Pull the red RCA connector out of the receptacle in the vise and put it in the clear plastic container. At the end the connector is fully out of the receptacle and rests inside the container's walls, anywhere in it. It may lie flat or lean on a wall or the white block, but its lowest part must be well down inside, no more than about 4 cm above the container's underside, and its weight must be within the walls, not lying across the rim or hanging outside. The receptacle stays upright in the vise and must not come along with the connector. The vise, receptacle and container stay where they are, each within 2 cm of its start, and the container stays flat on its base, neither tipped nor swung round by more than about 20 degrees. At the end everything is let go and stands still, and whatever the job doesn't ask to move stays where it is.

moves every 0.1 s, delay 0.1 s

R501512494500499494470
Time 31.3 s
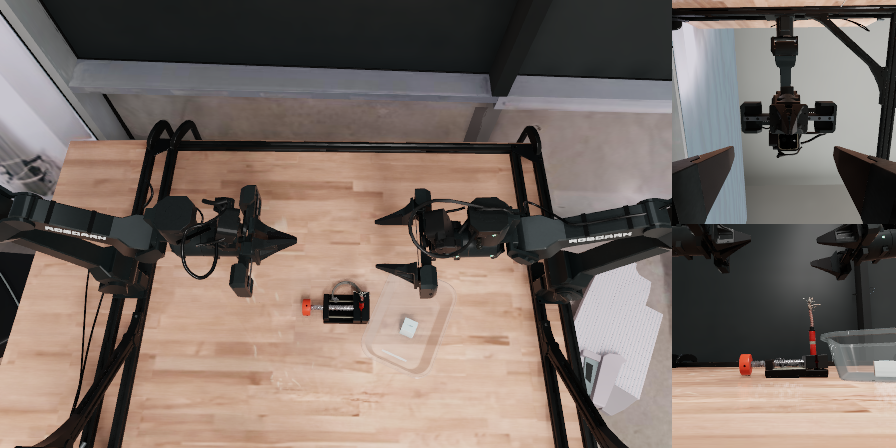C564 R521691338401514502498498400080

R503525487501497489470
R504542482502496482481
R504552478502495477500
R502559478502495474500
R500559480503495475500
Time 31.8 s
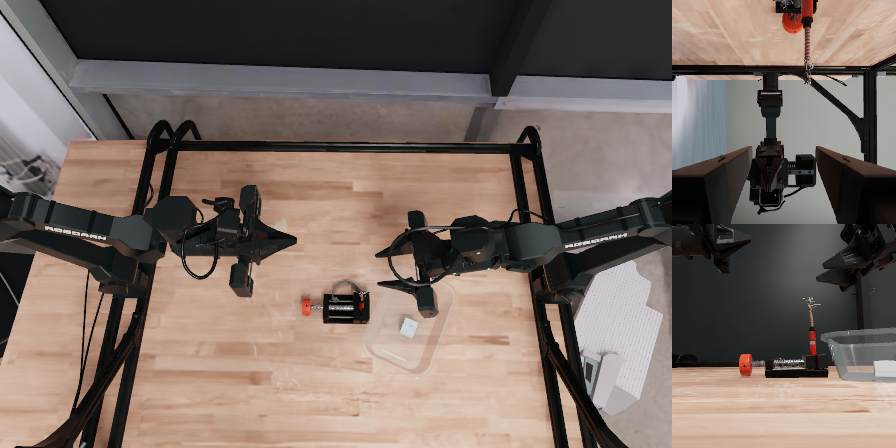C564 R522709330409540496504499400050

R498551486502496479500
R496541492502496483500
R496528497501498488500
R497519498500498492500
R498509499500499496500
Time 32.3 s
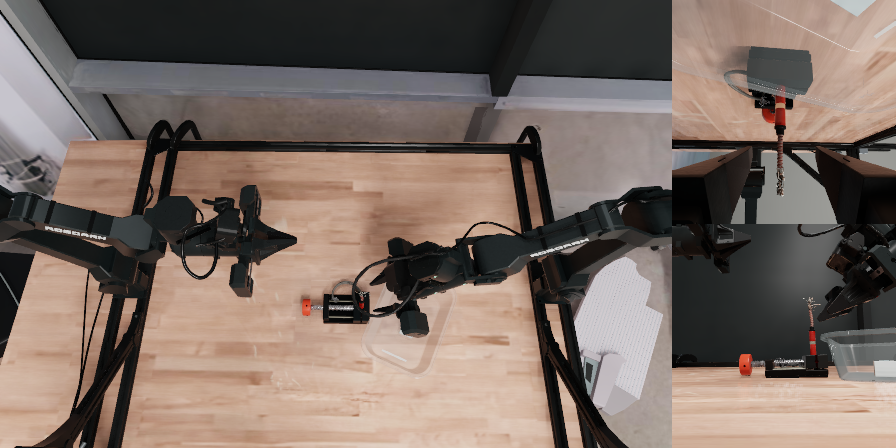C564 R521730325425566492510499400050

R499503500
hold
hold
hold
R493508500501500500486
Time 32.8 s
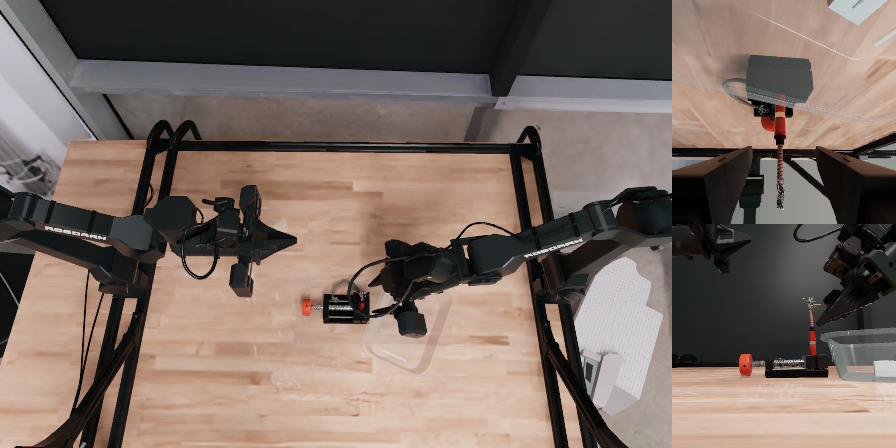C564 R521732325427568492510499401050

R486515500501500500486
R485517499500500500491
R485513498
R489510499
R493506499
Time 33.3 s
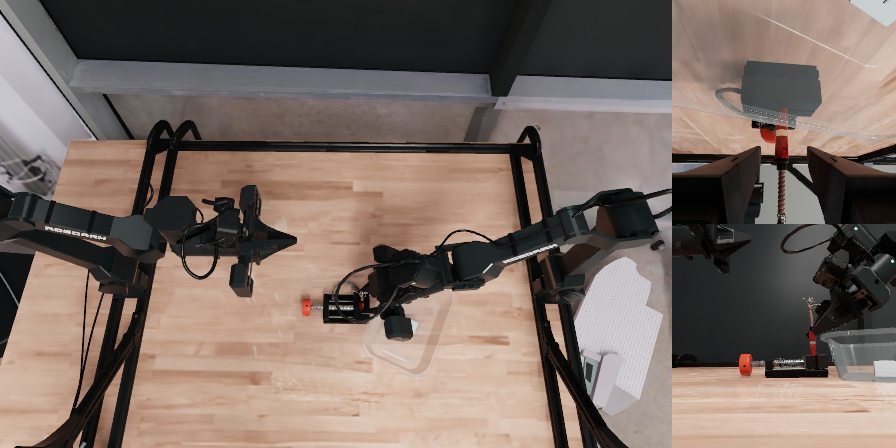C564 R515738325427568492510499400036

R497502500
hold
hold
hold
hold
R500500500500500500464
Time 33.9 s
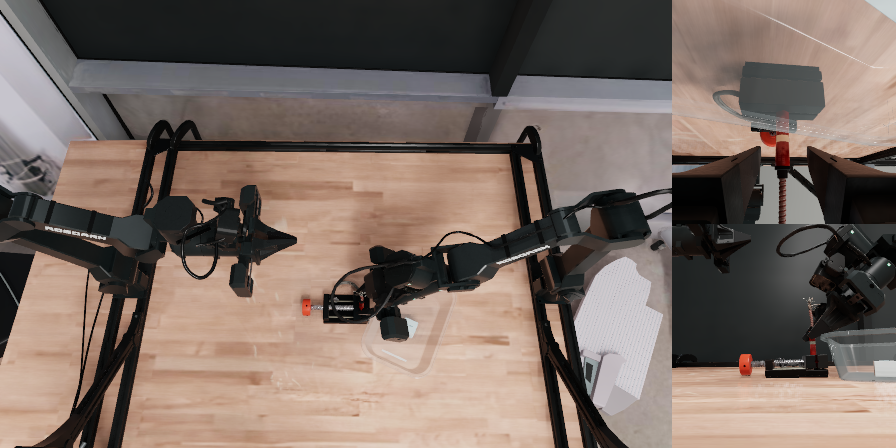C564 R514739325427568492510499400036

R500500500500500500464
R500500500500500500477
R500500499500500500491
R500500500500500500491
R500500500500500500491
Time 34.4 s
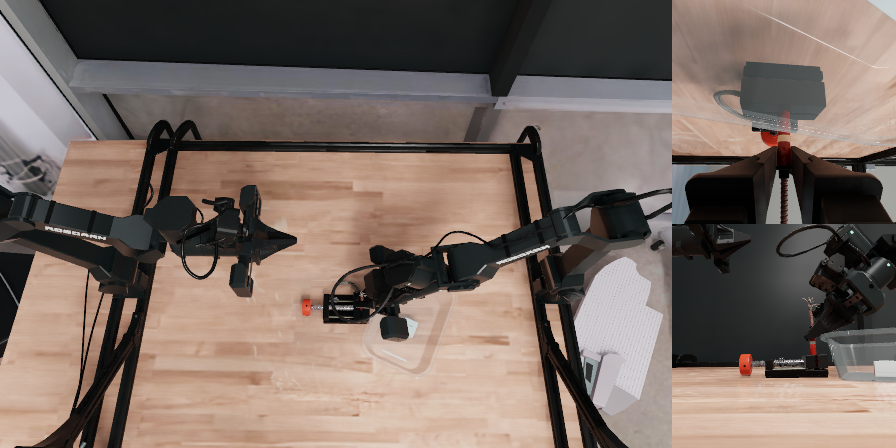C564 R514739325427568493510499400010

R499499502
R499498505
R499475505
R499453504
R499463503
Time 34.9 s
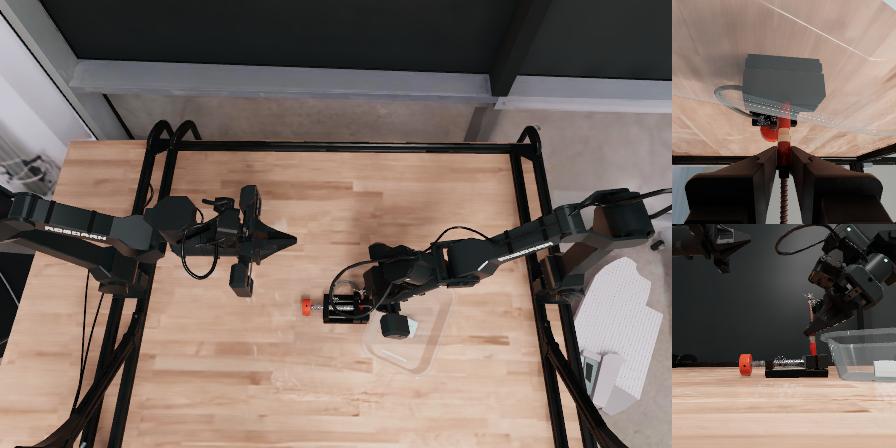C564 R514734326428569491511498401010

R500488502
hold
hold
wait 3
R516500500502499491491
R532501499504497482491
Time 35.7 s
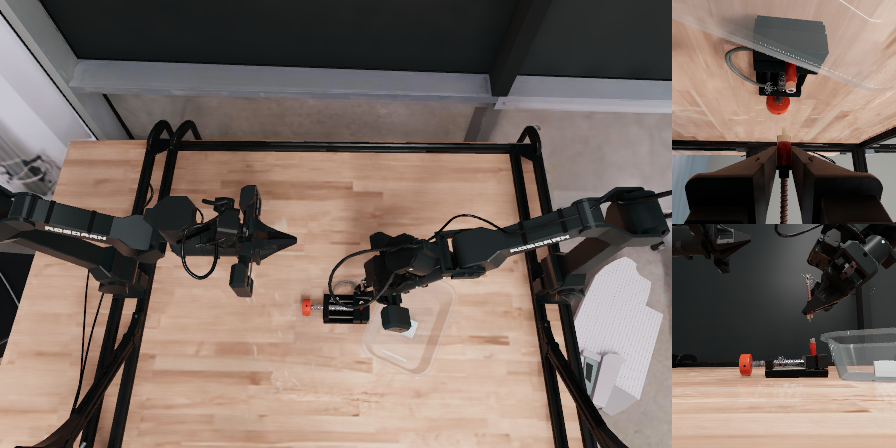C564 R514727327428569492510499401010

R551502500506495472491
R561506500507494466491
R561518500507494464491
R556531499507494464491
R536540500506495471491
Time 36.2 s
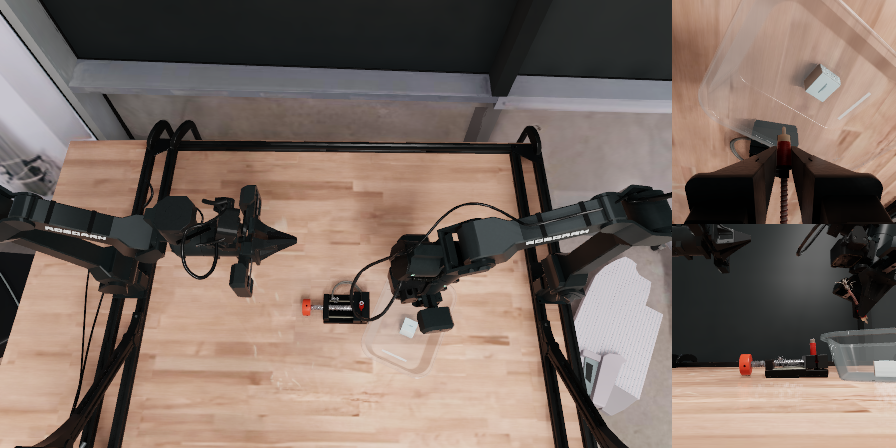C564 R540732326473596495519500402010

R518542501505496478491
R506537501502499489491
R502530500501500496491
R501520500
R500514500
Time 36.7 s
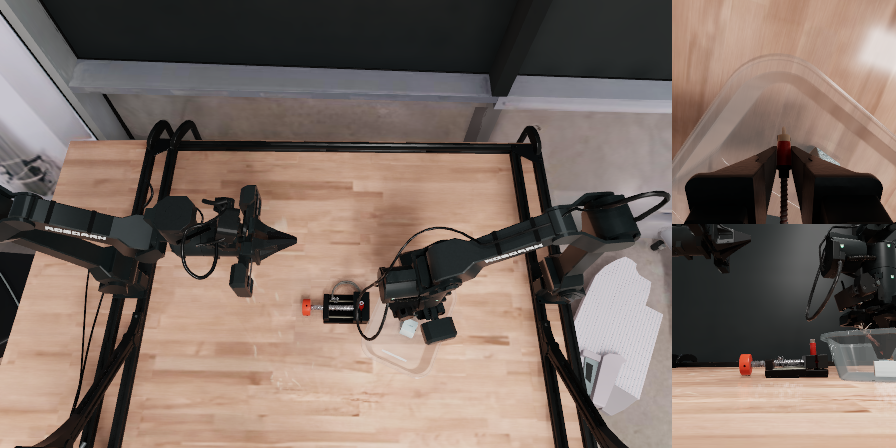C564 R548750325499600499524500403010

R500507500
R500503500
hold
hold
R500500501500500500516
R500500501500500500516
